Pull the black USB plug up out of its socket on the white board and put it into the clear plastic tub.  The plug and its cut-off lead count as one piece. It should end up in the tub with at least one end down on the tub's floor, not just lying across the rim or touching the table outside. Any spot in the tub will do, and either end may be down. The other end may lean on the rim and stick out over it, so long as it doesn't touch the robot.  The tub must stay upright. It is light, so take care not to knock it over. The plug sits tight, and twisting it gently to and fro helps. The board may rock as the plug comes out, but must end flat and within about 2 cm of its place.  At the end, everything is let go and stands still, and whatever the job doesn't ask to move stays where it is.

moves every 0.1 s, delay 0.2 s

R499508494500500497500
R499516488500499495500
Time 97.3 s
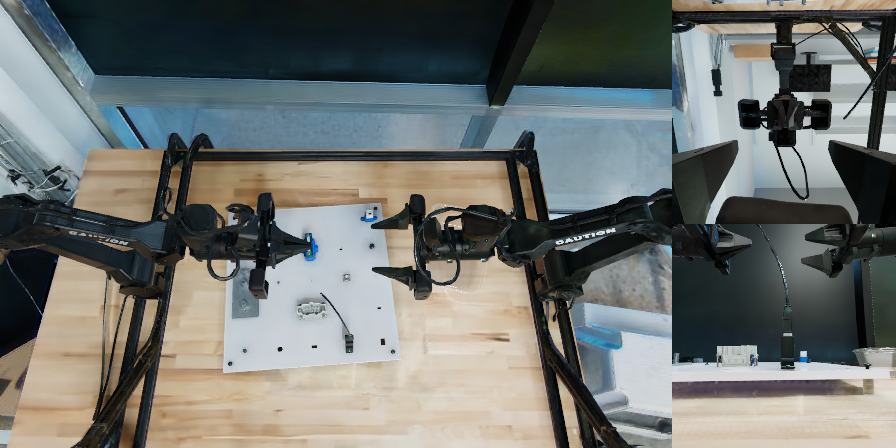C565 R519692329400509501499500400080

R499528480501499491500
R498536475501498489500
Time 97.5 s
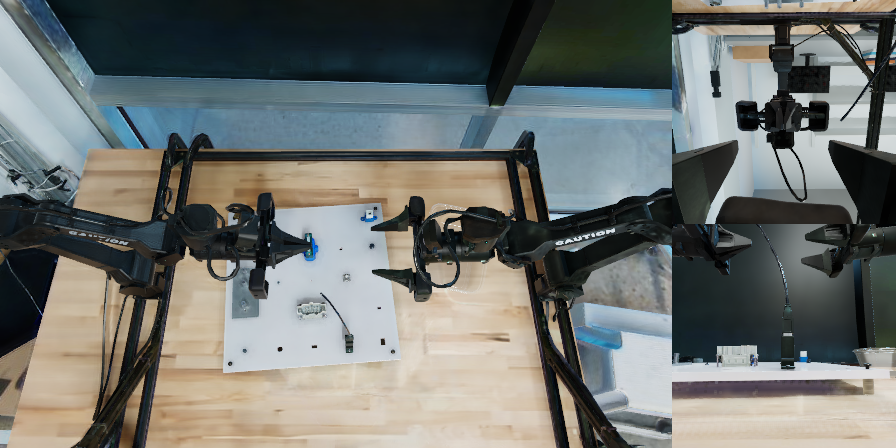C565 R519693327401511500500500400080

R498542469501498487500
R497545469500498485500
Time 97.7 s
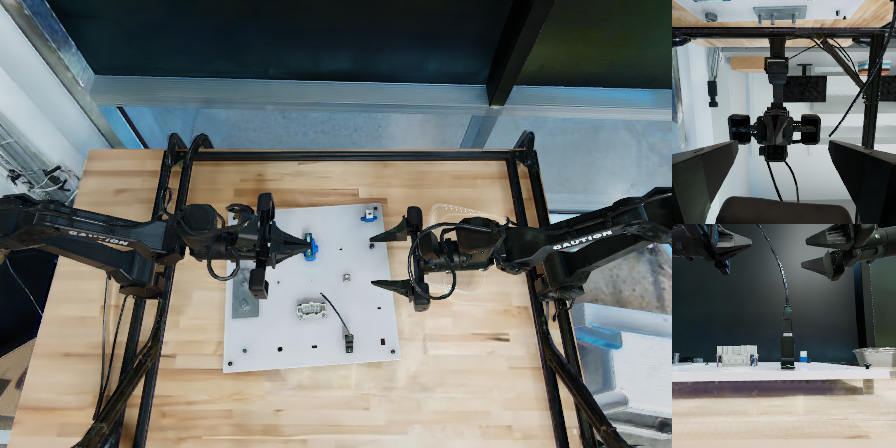C565 R518699323401517499501501400080

R498546468500498485500
R498545467501498486500
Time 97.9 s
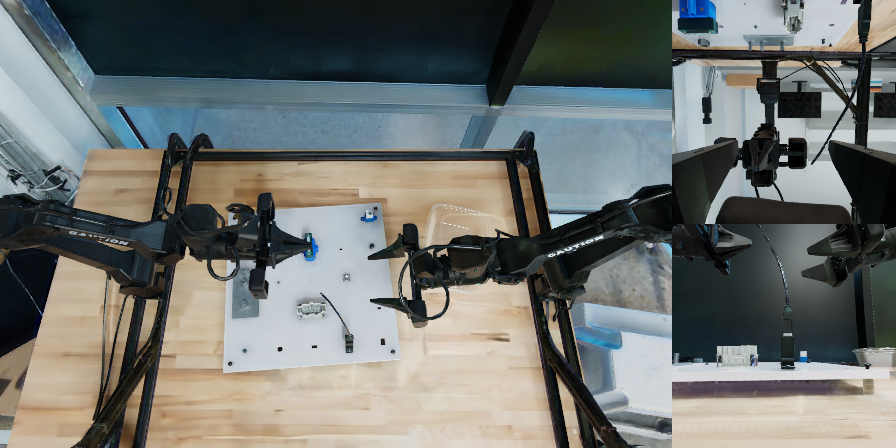C565 R518710314404529498503501400080

R498540469501498487500
R498536474501498488500
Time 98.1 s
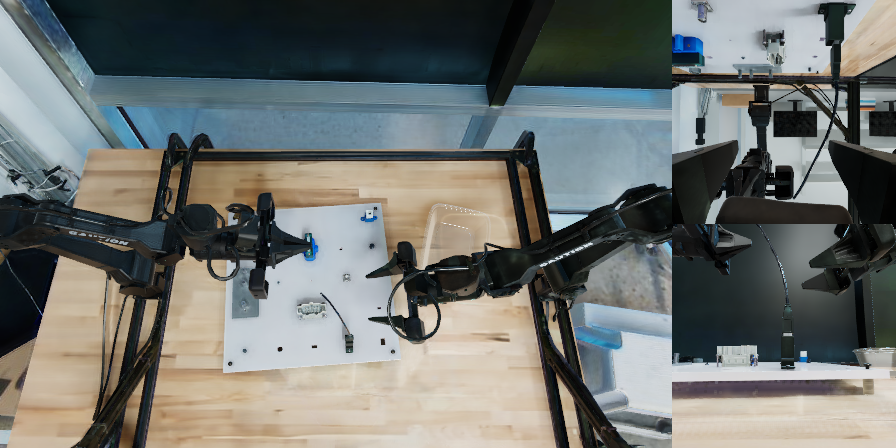C565 R518717310407536496504501400080

R498529481500499491500
R499524484500499493500
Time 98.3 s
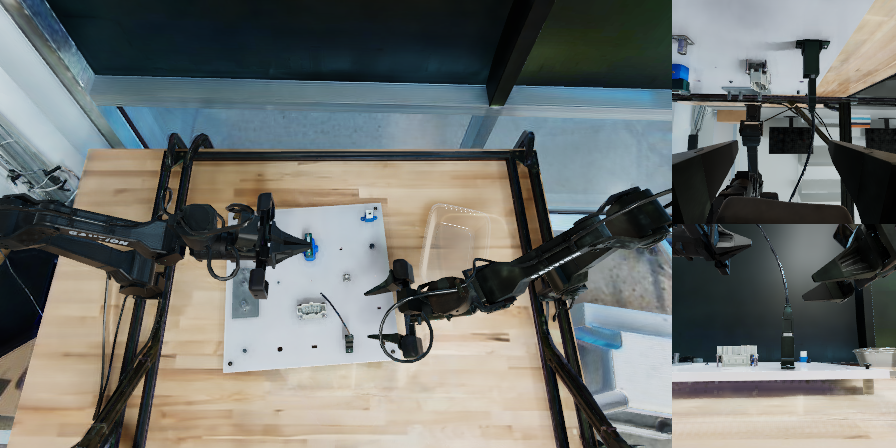C565 R517724304410544496506502400080

R500516488501499495500
R500511492501500496500
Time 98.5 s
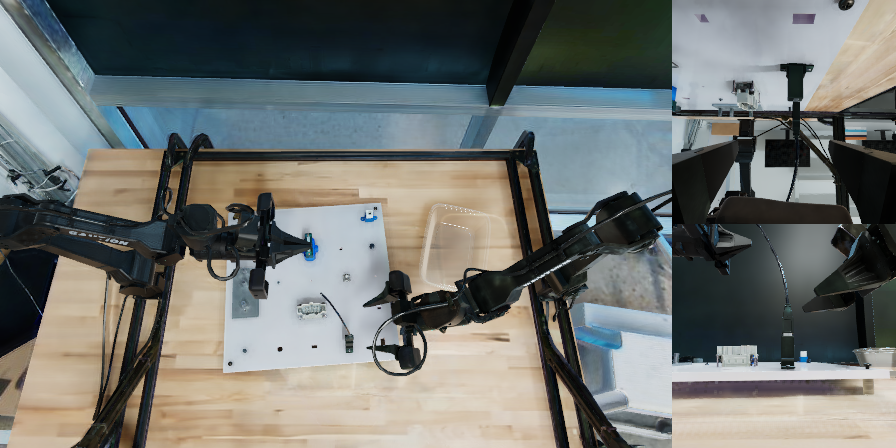C565 R517730300413549495507501400080

R500505496
R500503499
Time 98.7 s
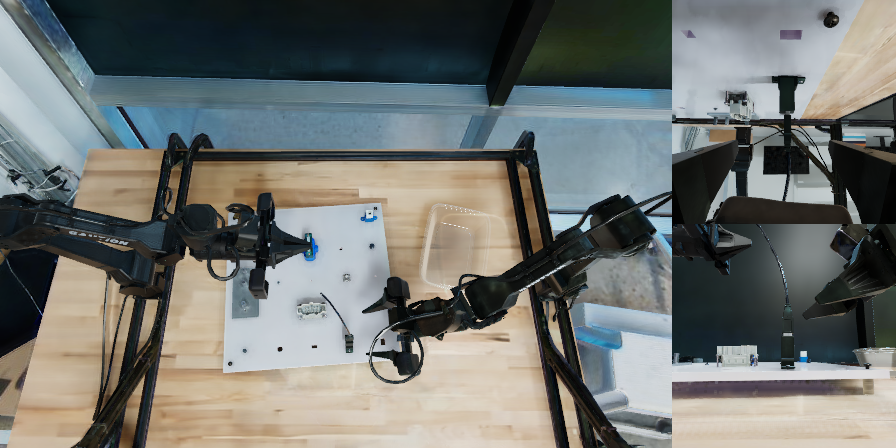C565 R517733298415552495507502400080

hold
hold
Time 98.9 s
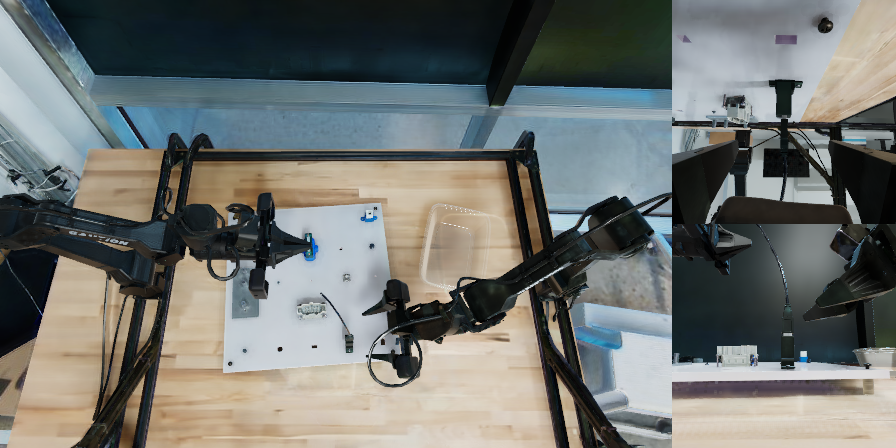C565 R517733297415552495507502400080

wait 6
R493505500500499500460
R486508500500500500460
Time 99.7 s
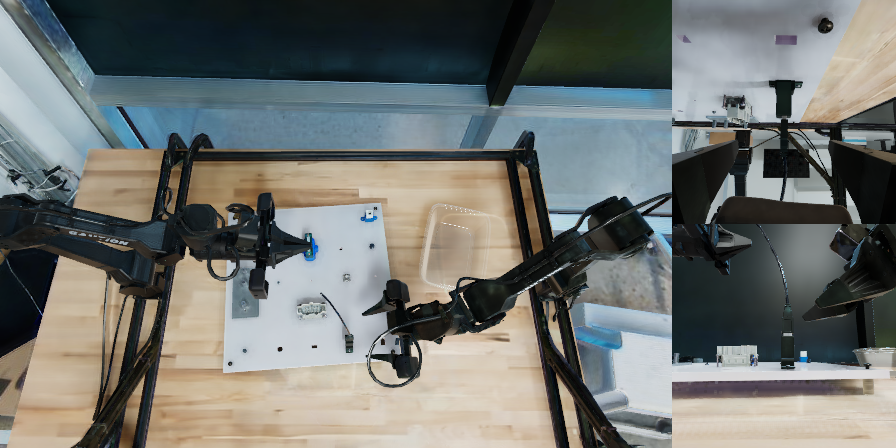C565 R517734297415553495507502400080

R485507499500500500462
R488505498500500500482
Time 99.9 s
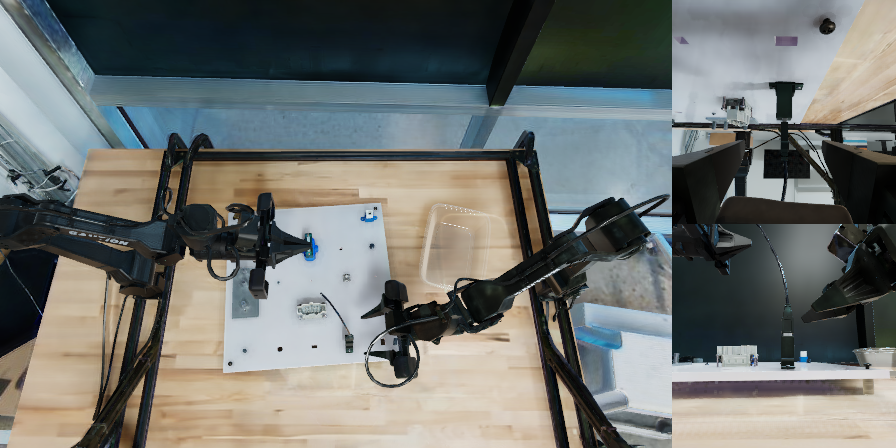C565 R515735297415553495507501400058

R491505500500500500493
R492504500
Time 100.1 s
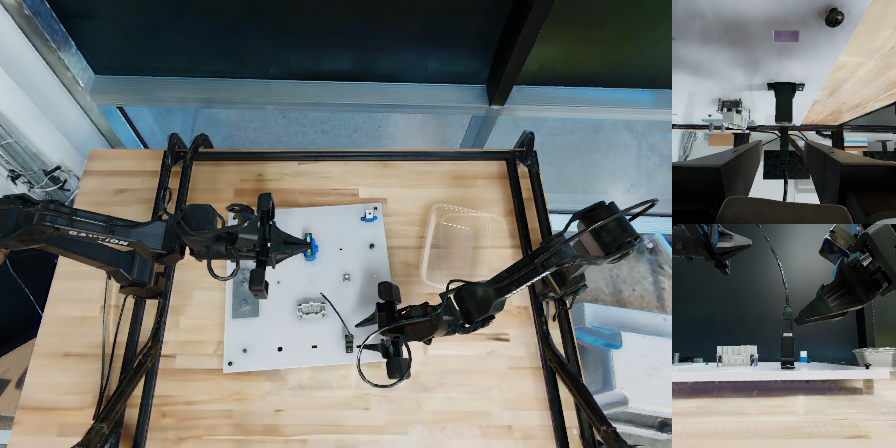C565 R512736297415553495507501400034

R494502499
R495502500
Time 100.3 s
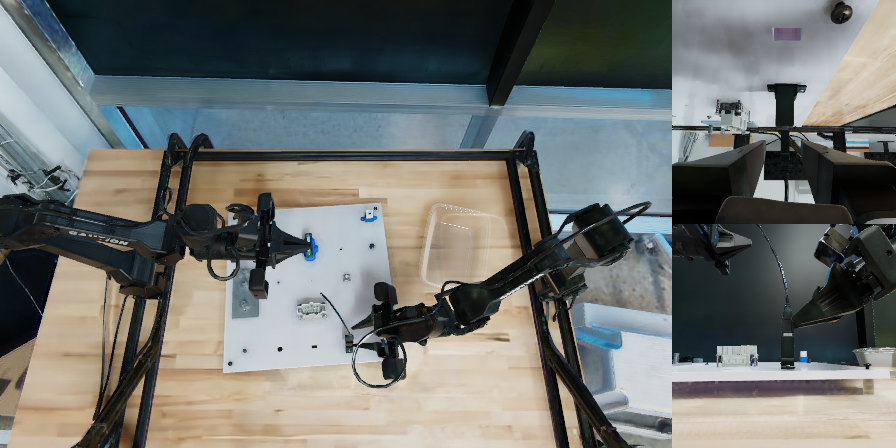C565 R510738297415553495506501400030

R495502499
R495503500
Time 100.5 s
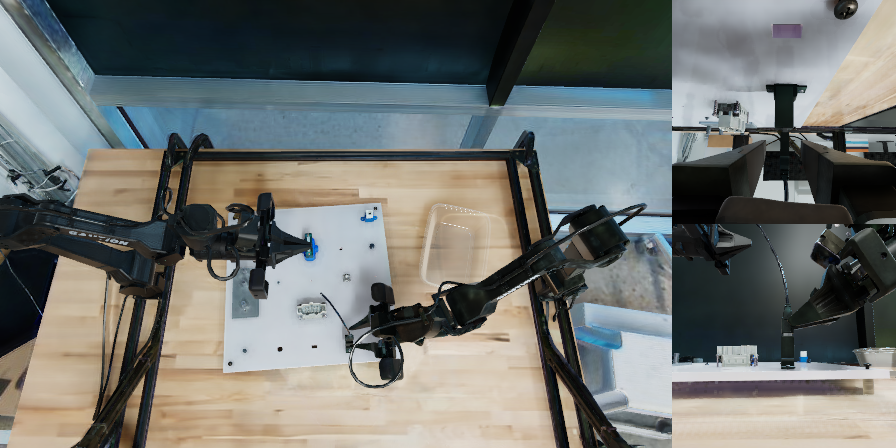C565 R510738297415553495507501400030

R494503499
R496502500
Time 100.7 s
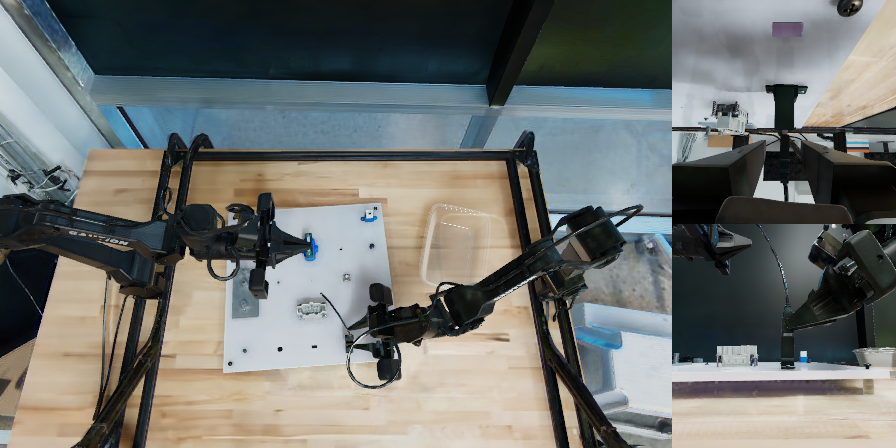C565 R509739297415553495506501400030

hold
hold
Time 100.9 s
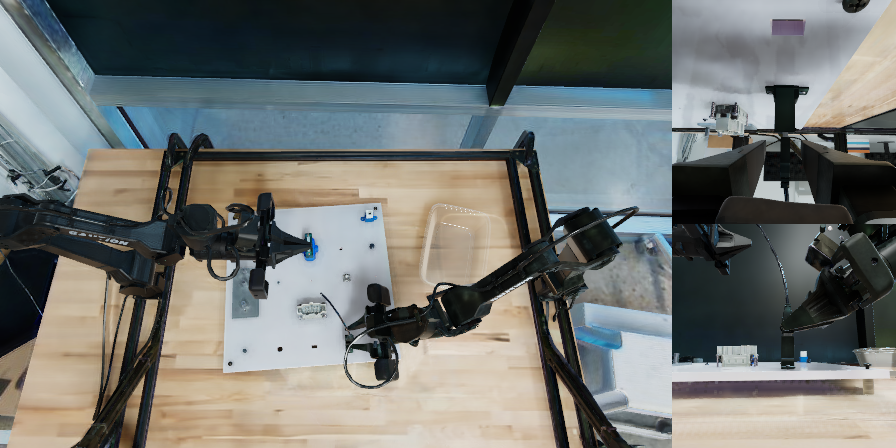C565 R508739297415553495506501400030

hold
hold
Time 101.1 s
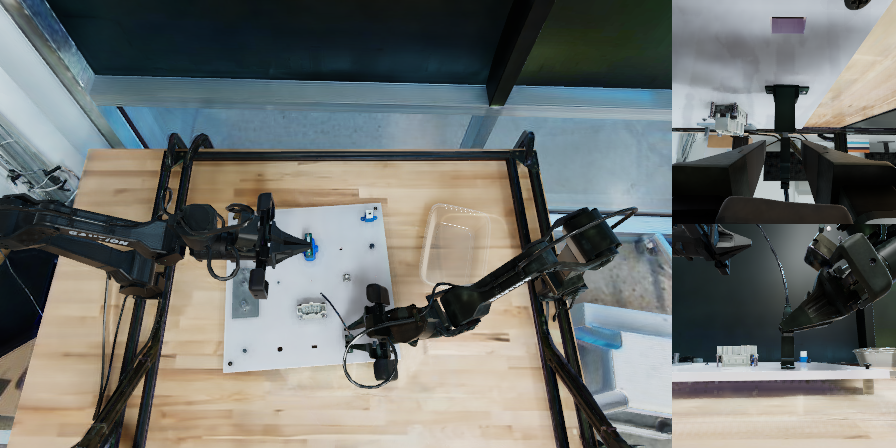C565 R507739297415553495506501400030

R500500499500500500470
R500499499500500500470
R500500500500500500482
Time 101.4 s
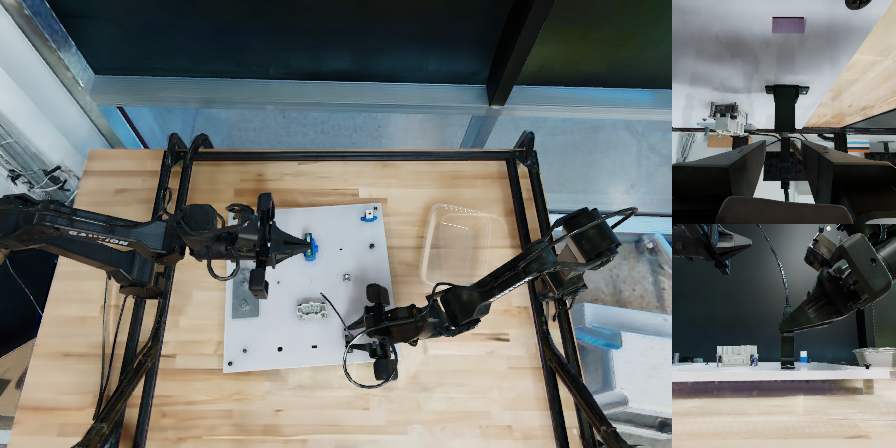C565 R507739297415553495507501400018

R500500500500500500494
R500500501500500500494
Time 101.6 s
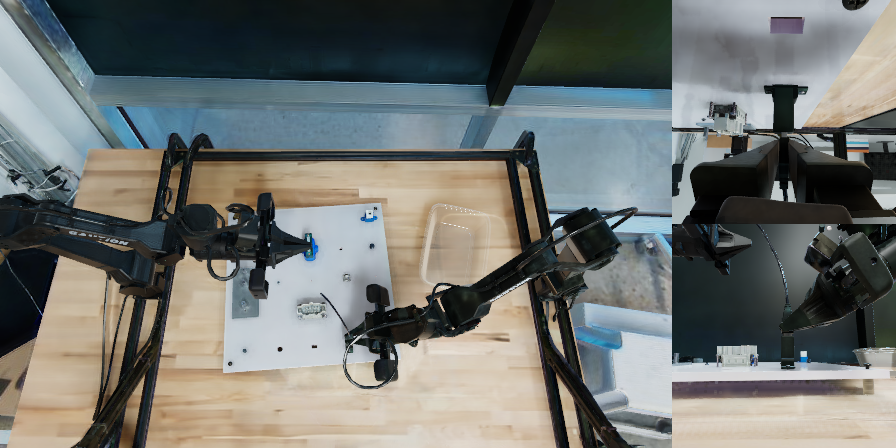C565 R507739297415553495507501400007

R500499501500500500494
R499497500499500501494
R498492500500500502494
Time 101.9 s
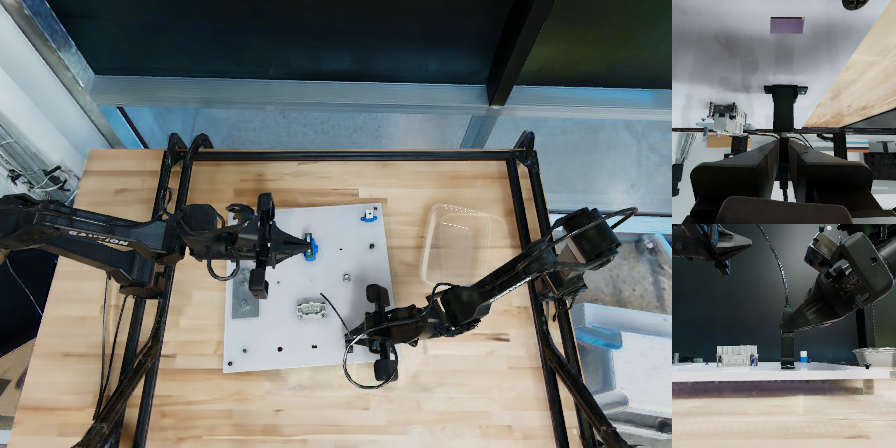C565 R507739297415553495507501400007

R499491500500497502494
R498491500500494502494
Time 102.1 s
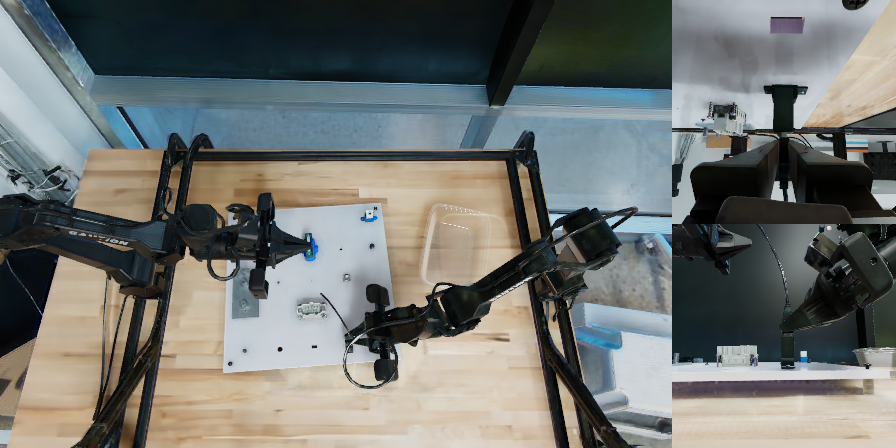C565 R507739297415553495507501400007

R498491500499498502494
R498491499499505502494
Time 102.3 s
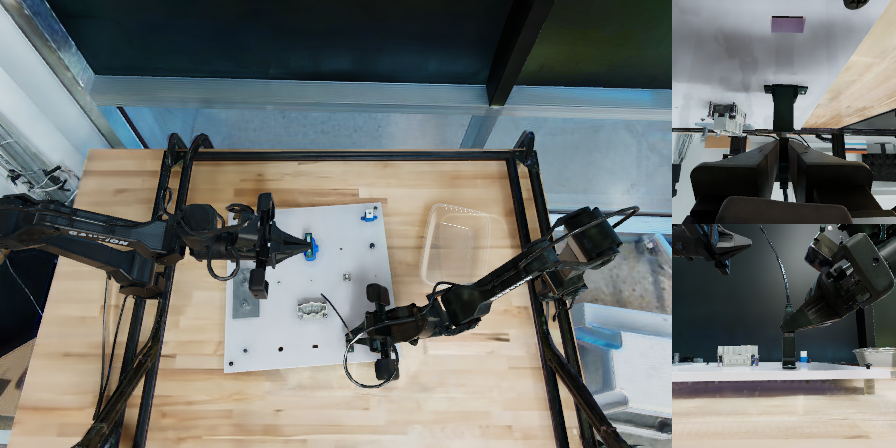C565 R508739297416554493509501400007

R497490500500508503494
R497490500500508503494
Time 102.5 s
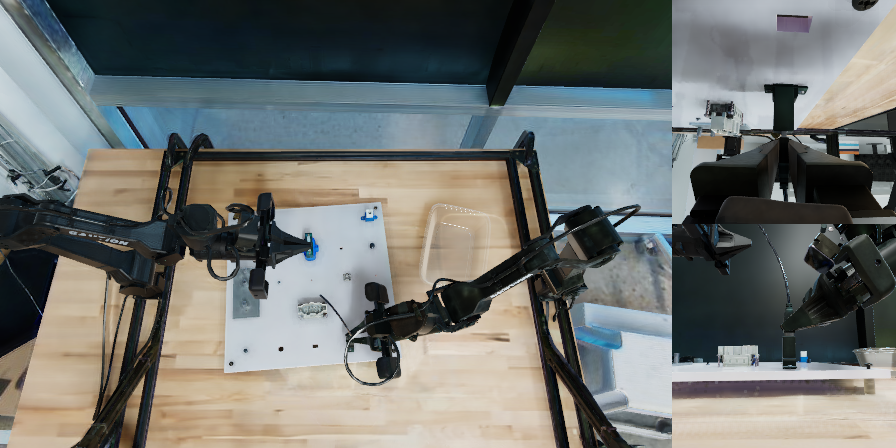C565 R508739297416554492510502401007

R497491499499501502494
R497491499499496502494
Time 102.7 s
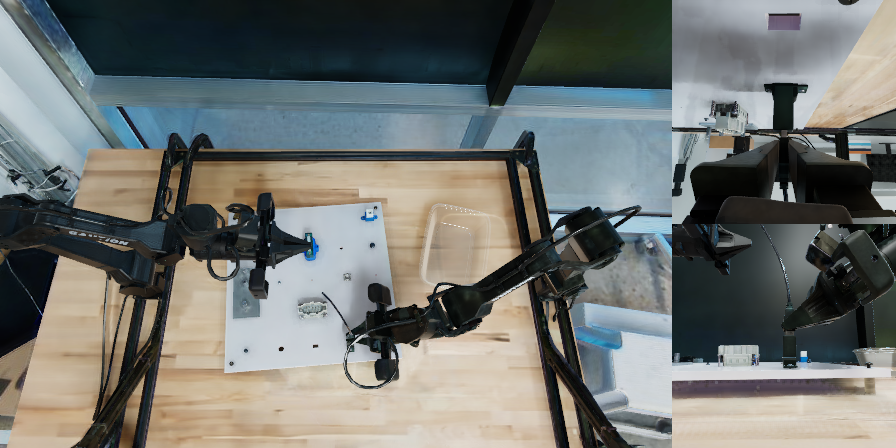C565 R508738297416553497505502400007

R496489499499493503494
R498491499499493502494
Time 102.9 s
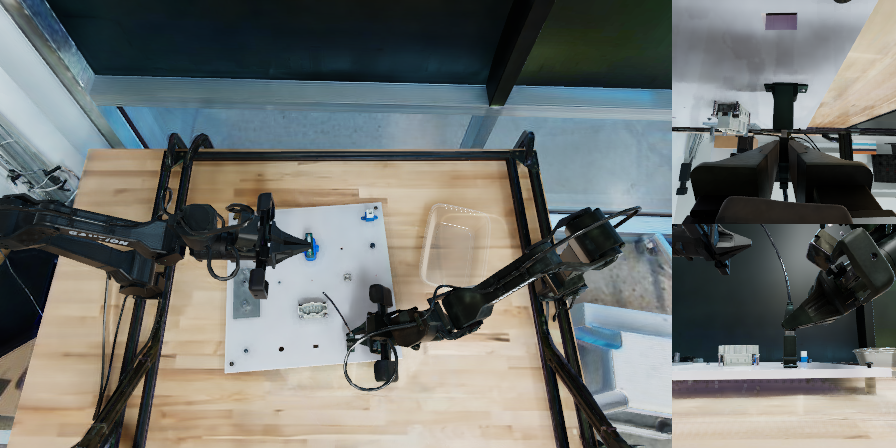C565 R508738297416554497505502400007

R497490500499499502494
R497490500500505502494
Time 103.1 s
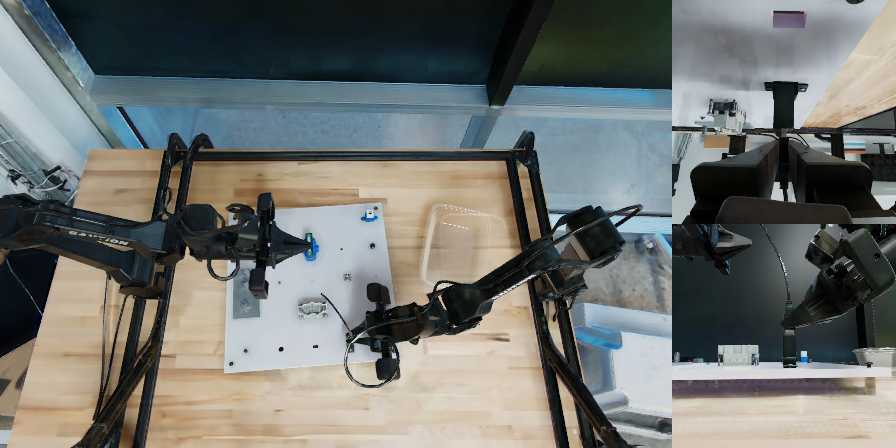C565 R508738297416554493510501400007

R497490500500506503494
R497491500499505503494
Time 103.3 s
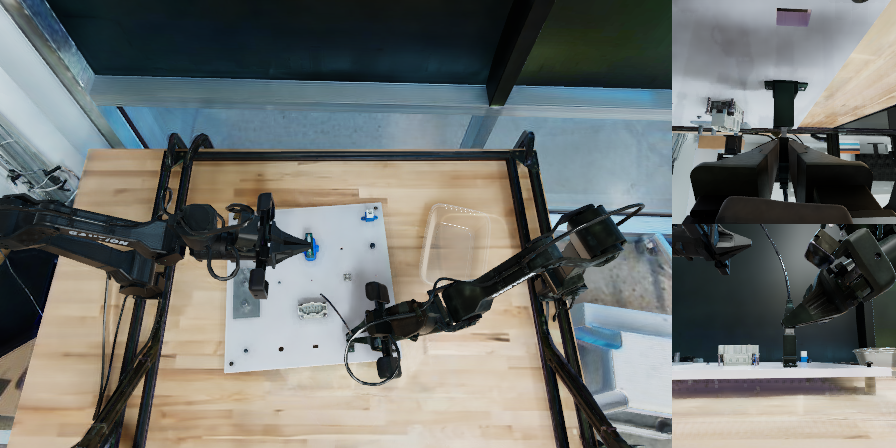C565 R508737297416554492510502401007

R497491499499501502494
R500498500500498500494
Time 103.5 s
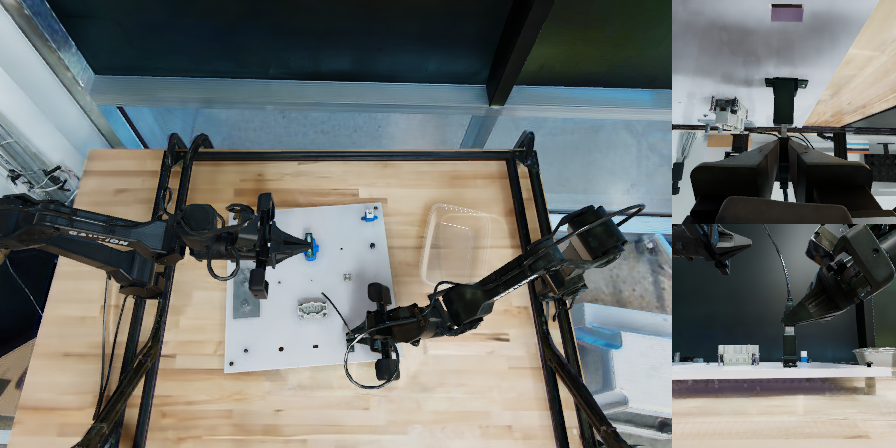C565 R507736297415552496506502400007

R500499500
R500498501
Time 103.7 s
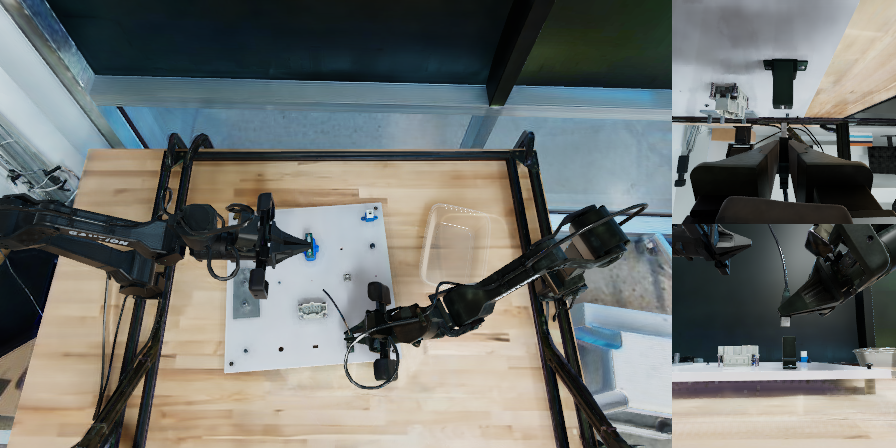C565 R507734297414551496505501400007

R499496500
R499495500
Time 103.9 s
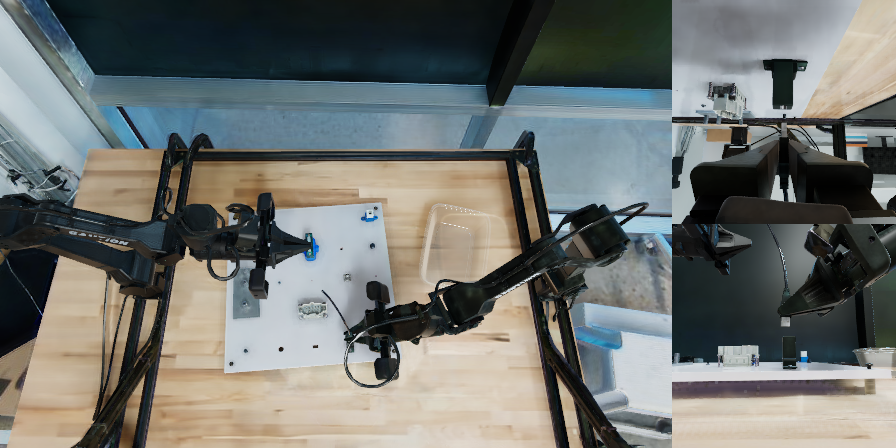C565 R507734297414551494507501400007

R500496500
R500498500
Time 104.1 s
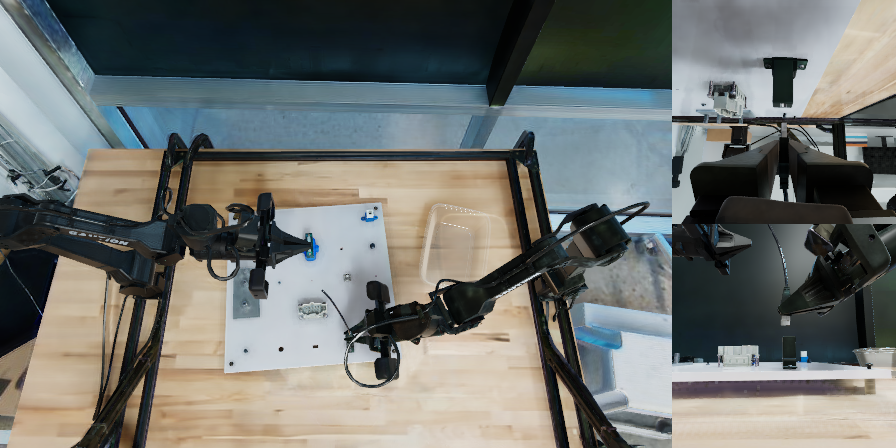C565 R507733297414551495507501400007

hold
hold
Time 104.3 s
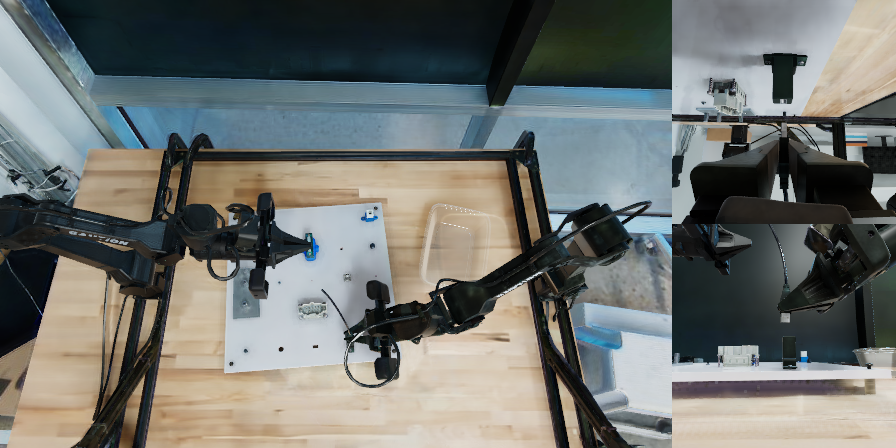C565 R507732296414551494507501400007

hold
R502498502502496497494
R504494503504492495494
R511491510507487492494
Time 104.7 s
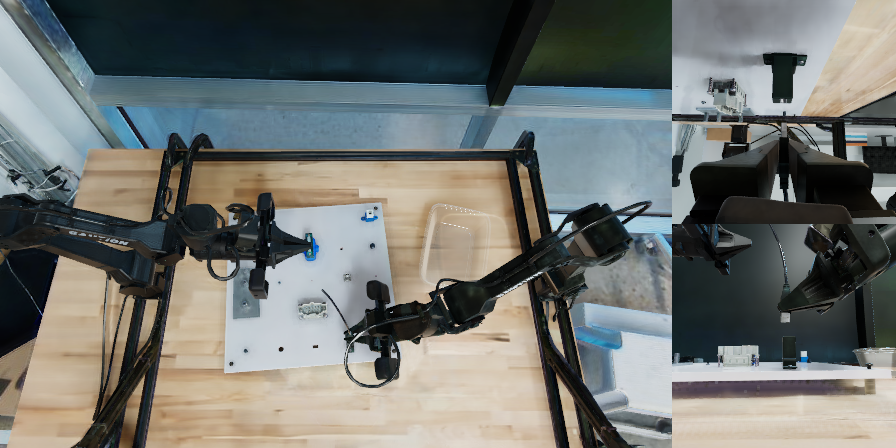C565 R507732297414551494508502400007

R517489516509484490493
R529490525511481487494
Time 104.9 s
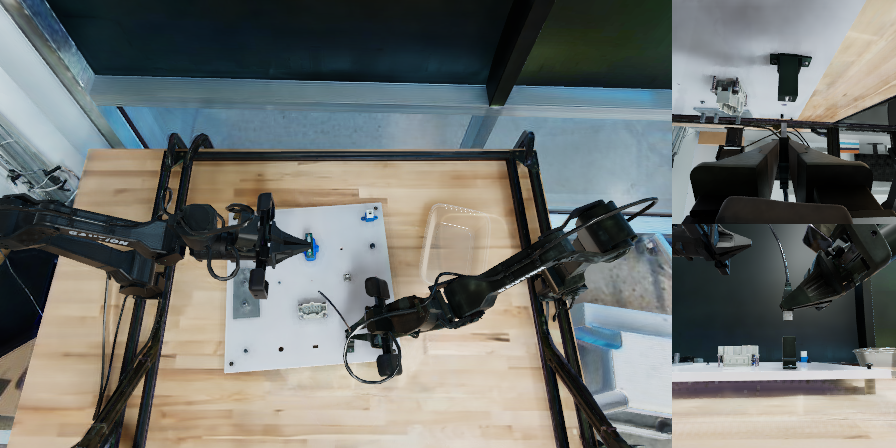C565 R508731298417555490514504401007

R537492532512480486493
R543495538512480486494
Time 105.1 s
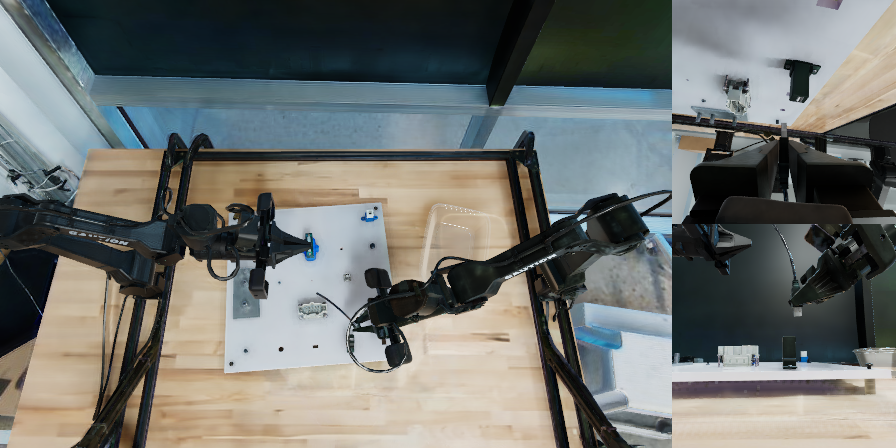C565 R512729302423563485526509404007

R546497541511481487494
R547499542510482488494
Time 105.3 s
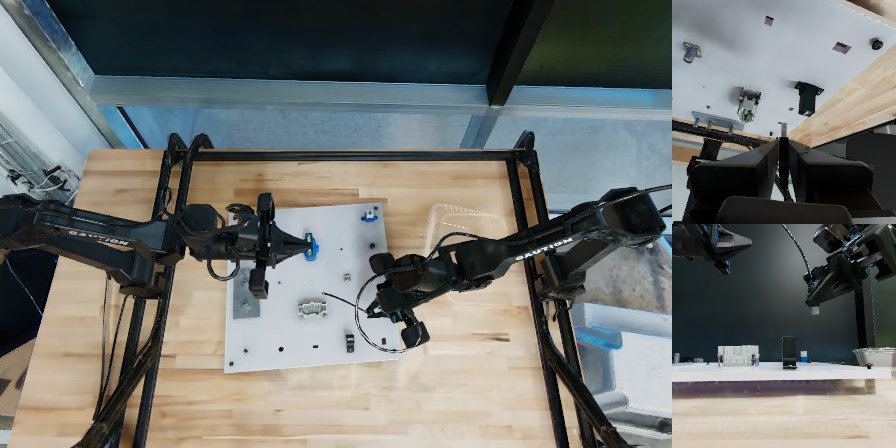C565 R520727309433571480541513410007

R547501542510483489494
R546503542509483489493
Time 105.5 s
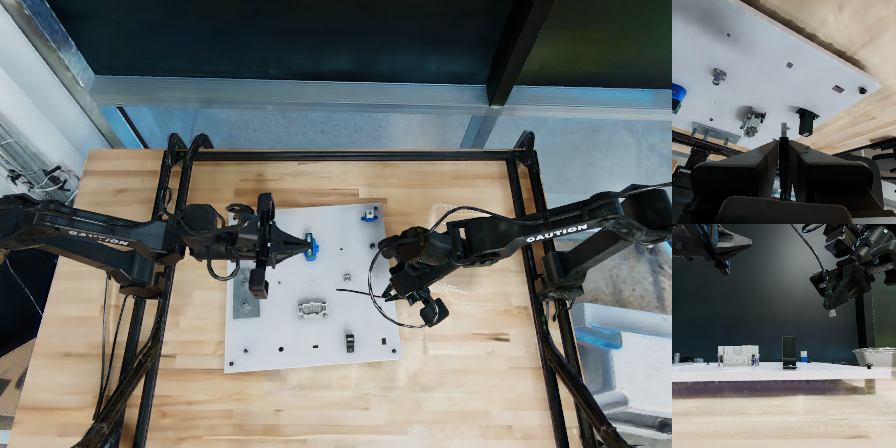C565 R530727317443579477553514417007

R547504542510482489493
R547505542510483488493
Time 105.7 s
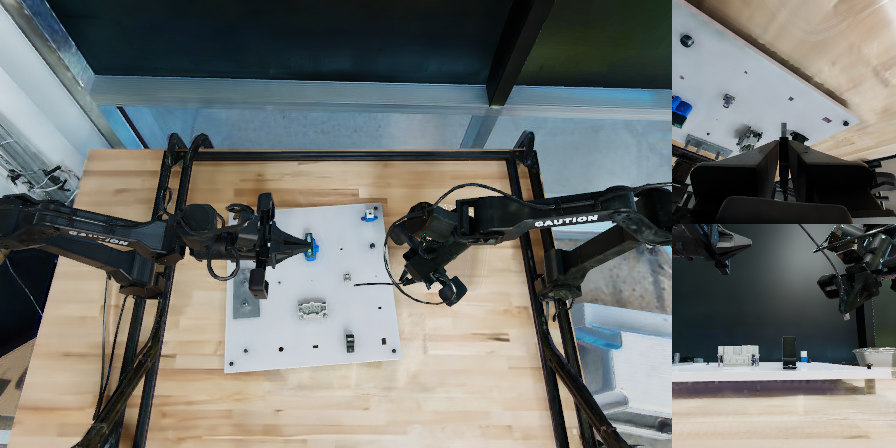C565 R539727325452584475564515425007

R547507542510482488494
R546510542510481487493
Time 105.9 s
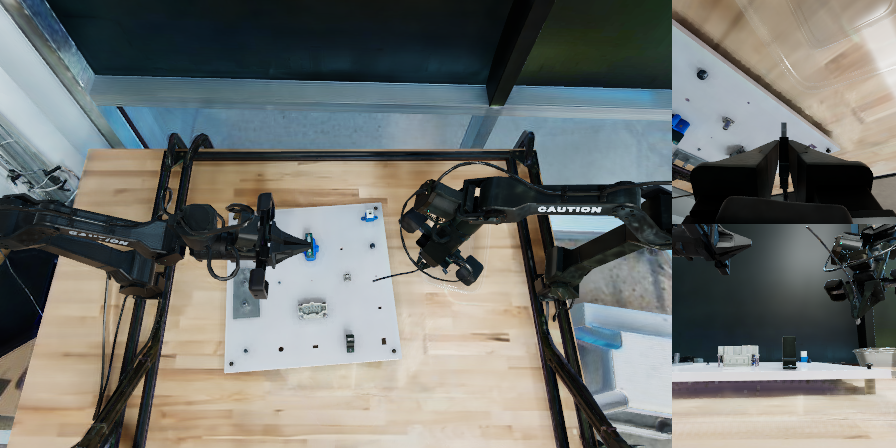C565 R549728334462589475574514434007

R545512542511481487494
R538512534511482488494
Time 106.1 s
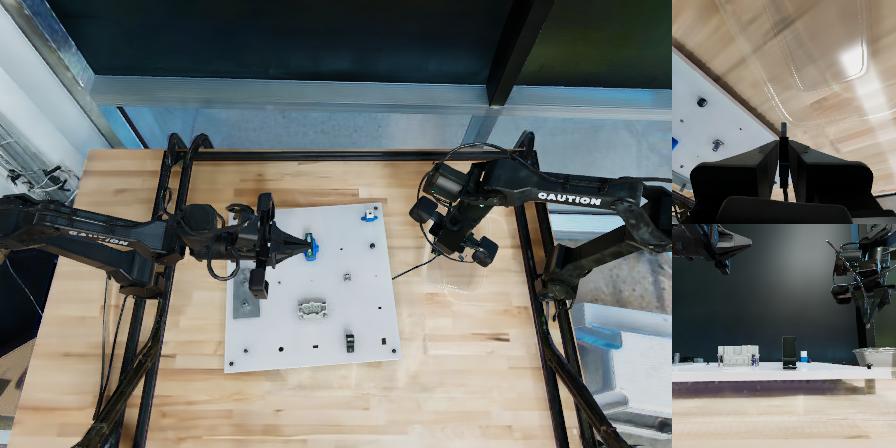C565 R560730344475594477585510448007

R531512527510484489494
R520510518507487491494
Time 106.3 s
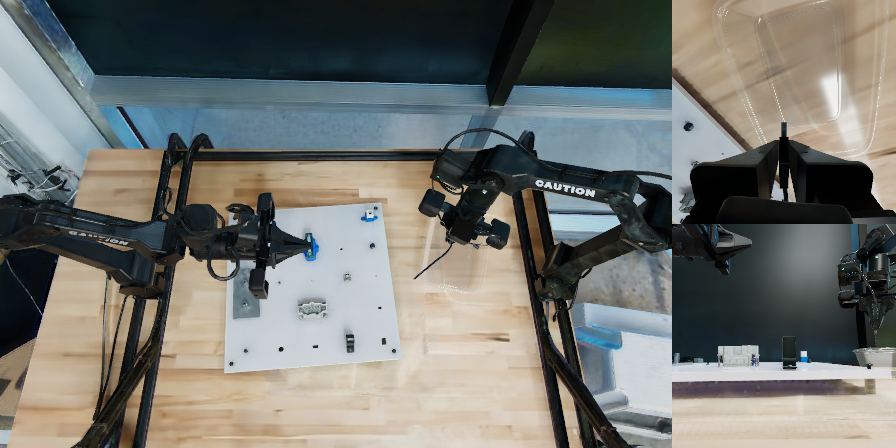C565 R569732352486597482592506461007

R514508513506489493494
R508506508504493495494
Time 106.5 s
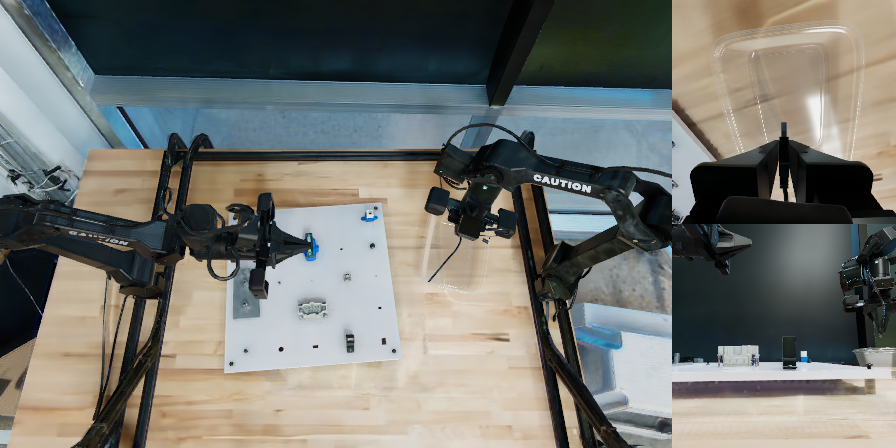C565 R572734355492599486595503468007

R505504505503495496494
R502502502501498498494
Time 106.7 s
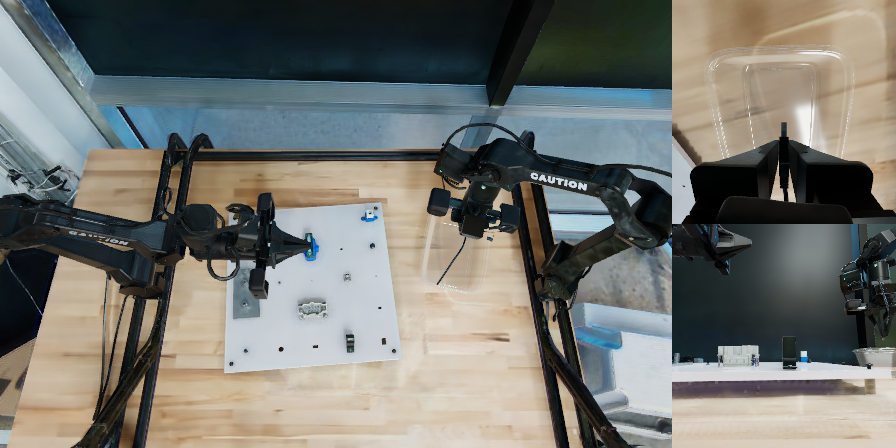C565 R575735357497599489597500474007

hold
hold
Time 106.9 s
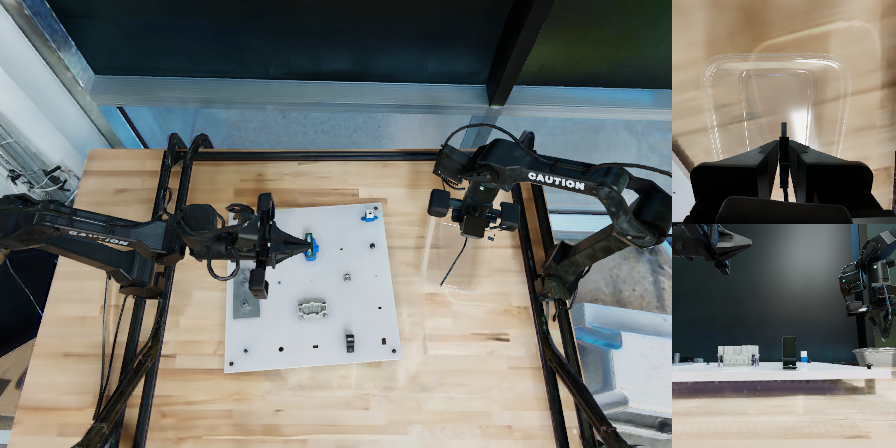C565 R575736358500600490597498477007

hold
hold
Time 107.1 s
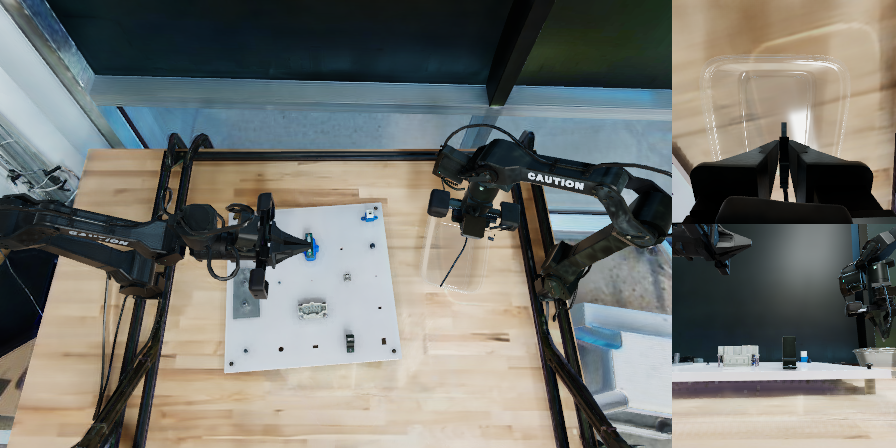C565 R576736358500600490597497477007

R500506500
R499511500
R500518500
R500521500
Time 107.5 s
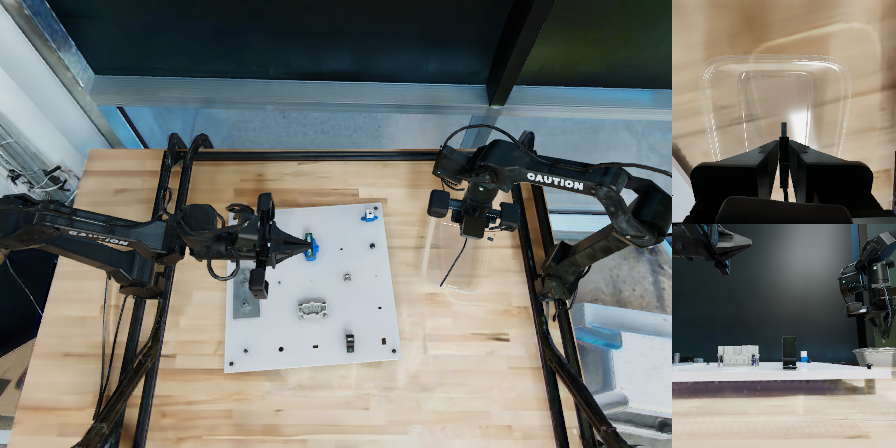C565 R575737358500600490597498477007

R501523499
R500524500
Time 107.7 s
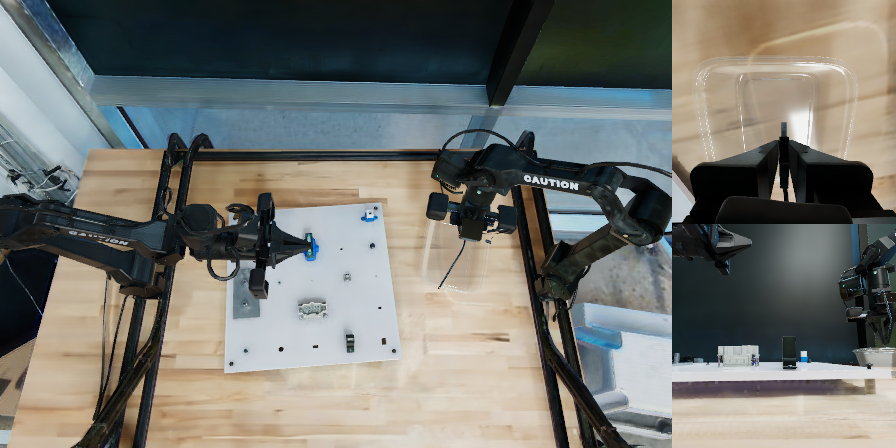C565 R575741358500600490597497477007

R500521500
R500517500
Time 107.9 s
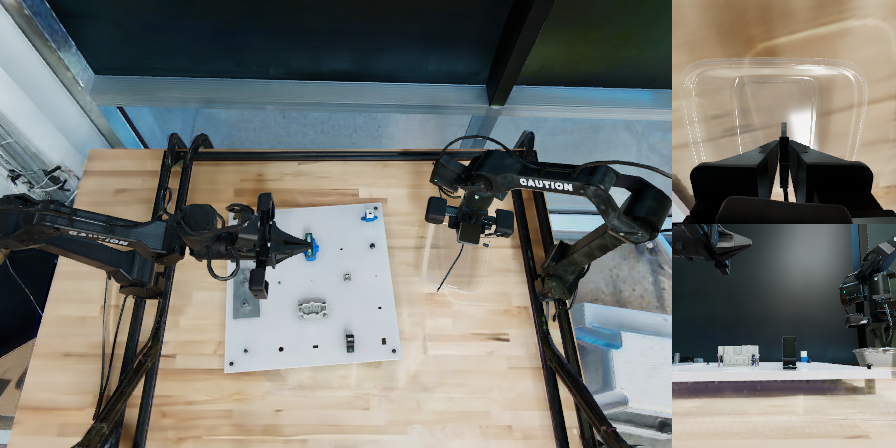C565 R576747358500600490597497477007

R500511500
R500508500
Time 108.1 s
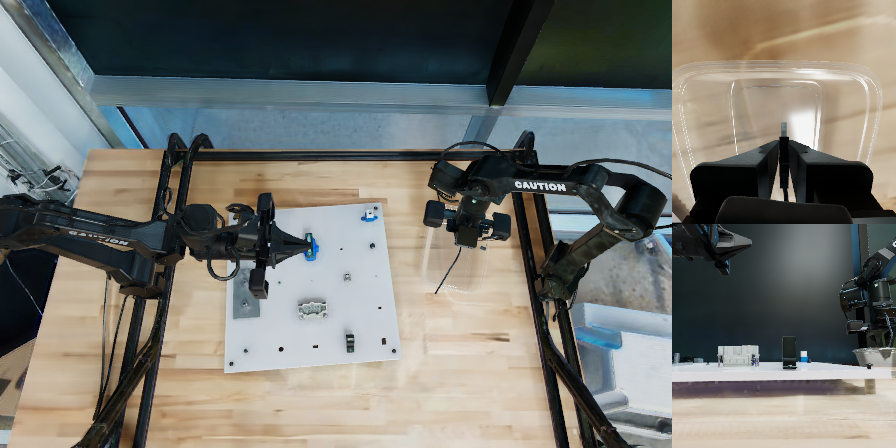C565 R575750358500600490597498477007

R500504500
R501502499
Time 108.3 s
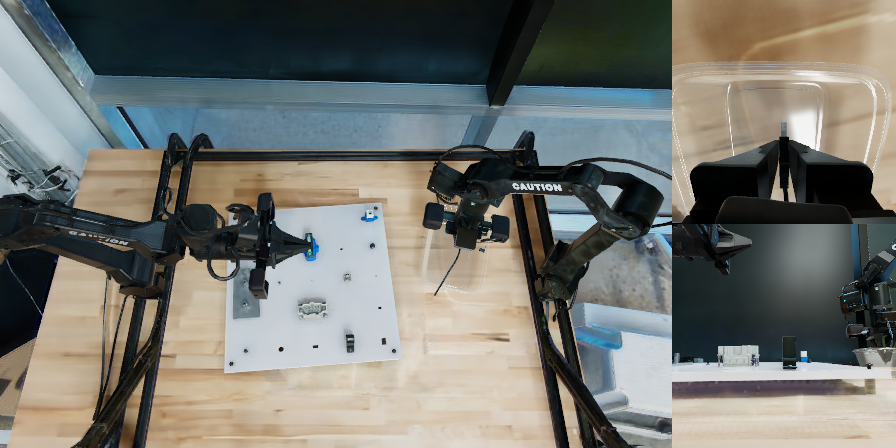C565 R575752358500600490597498477007

hold
hold
